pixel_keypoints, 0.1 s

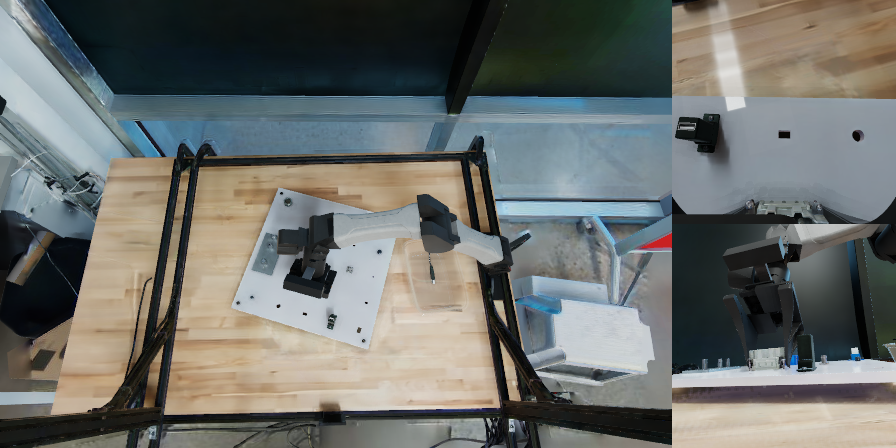R -62 168 1052, -15 83 53, -96 -24 11, 60. Camera 1078, -1 -39 -92

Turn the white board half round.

R476535460469594459455584456
